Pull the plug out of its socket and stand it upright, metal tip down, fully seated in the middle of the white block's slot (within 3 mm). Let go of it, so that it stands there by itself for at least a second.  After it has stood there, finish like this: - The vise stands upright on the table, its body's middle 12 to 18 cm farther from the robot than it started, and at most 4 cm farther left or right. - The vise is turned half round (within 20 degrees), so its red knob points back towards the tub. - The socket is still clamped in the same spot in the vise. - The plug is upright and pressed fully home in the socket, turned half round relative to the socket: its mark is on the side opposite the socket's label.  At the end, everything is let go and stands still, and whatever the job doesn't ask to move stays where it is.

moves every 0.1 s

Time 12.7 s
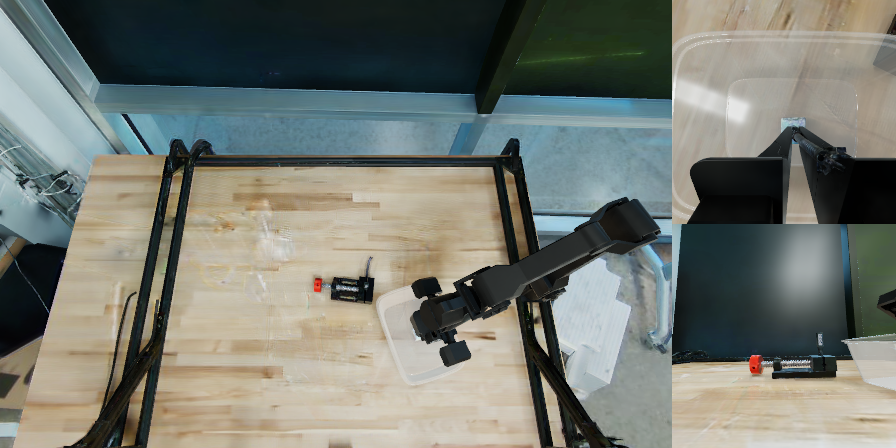C565 R546748301463592487467501594004

hold
hold
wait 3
R500500500500501500516
R500499500500501500516
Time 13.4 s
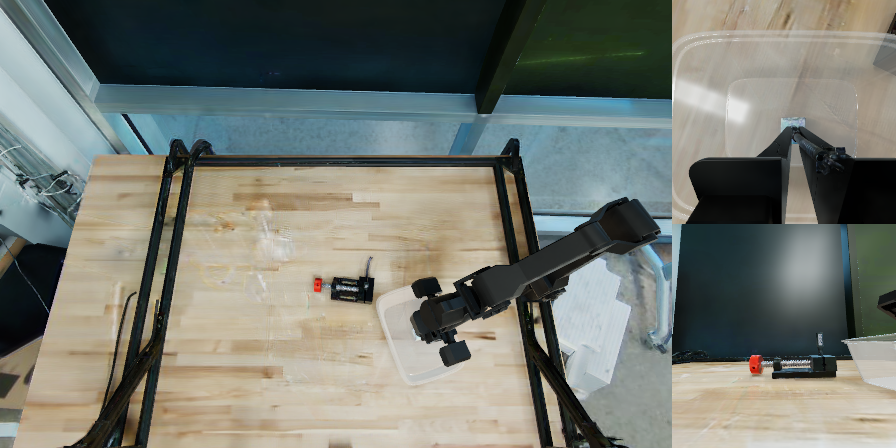C565 R546749301463592487467500594014

R500495500500500500538
R500493500500500500520
R500495499500500500512
R500498500
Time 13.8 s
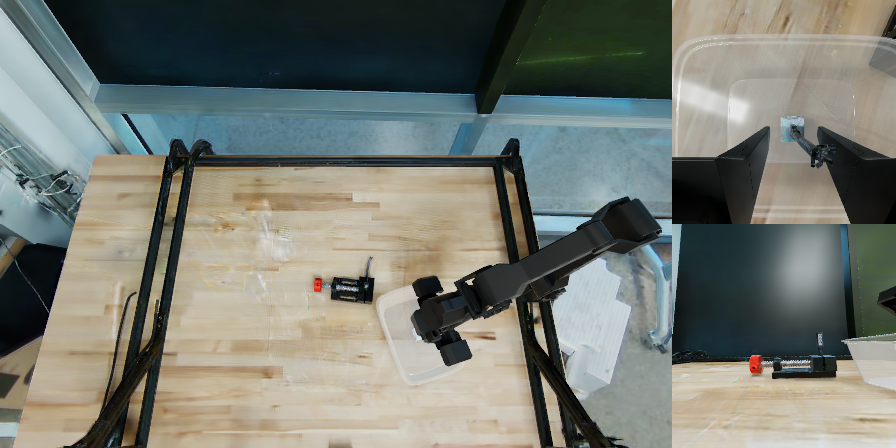C565 R547747301464592487468500595044

hold
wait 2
R499494499
R498480499
R498463499
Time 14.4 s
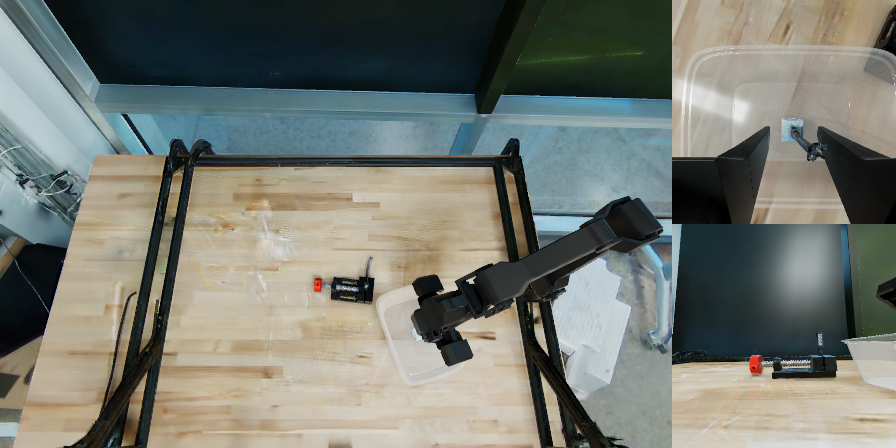C565 R546742301464592487467500595044

R499454500
R503456501
R504470501
R502487501
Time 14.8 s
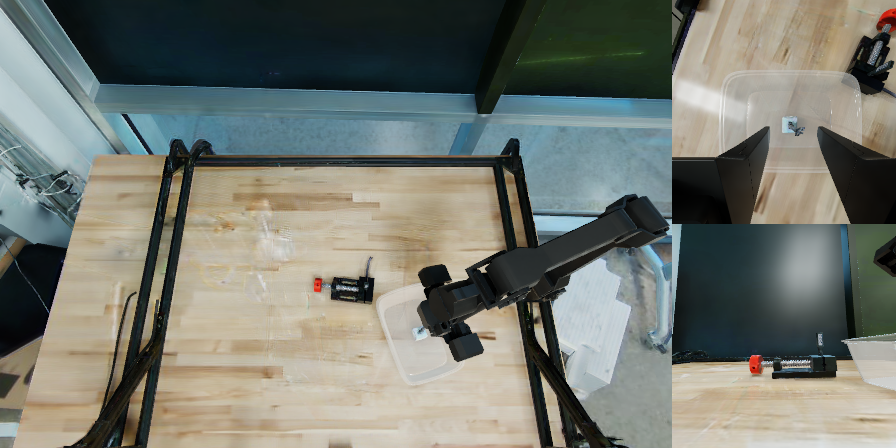C565 R547727301464592487467500595044

R500497500
hold
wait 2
R497499501
R490498503500502499500
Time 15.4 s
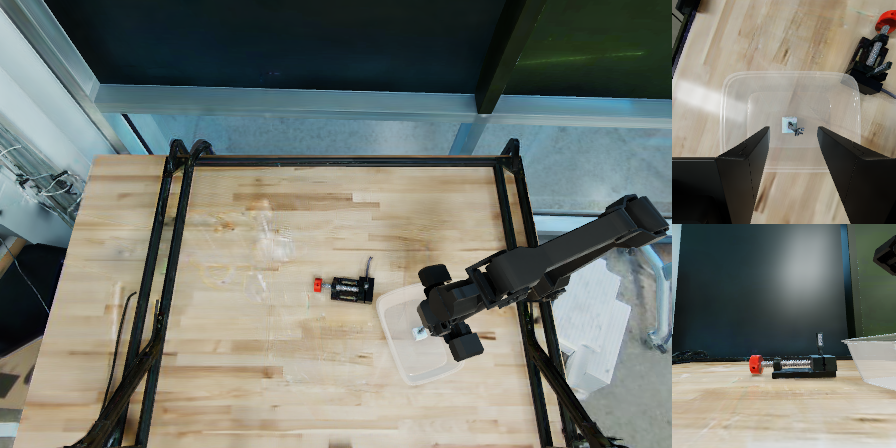C565 R546727301464592487468500595044

R479497505501505497500
R468498507501508496500
R460500511501509495500
R454504516501510494500
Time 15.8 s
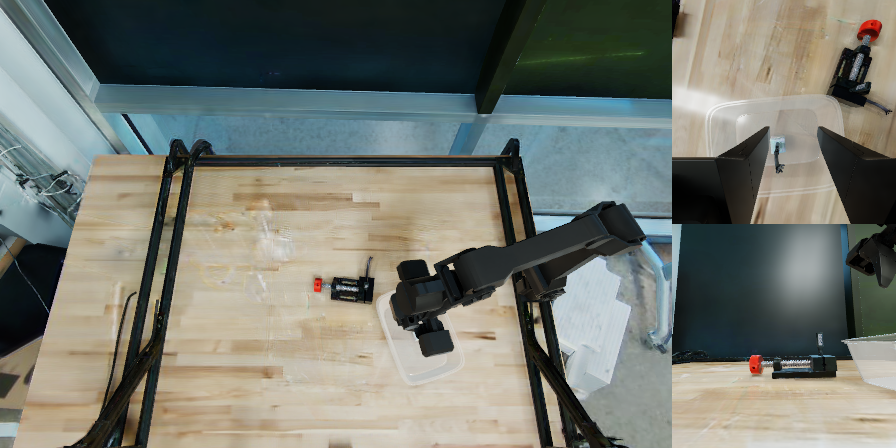C565 R532727304468594492478501598044

R450508521501511493500
R449514525500512493500
R450520528500513493500
R453523531500512493500
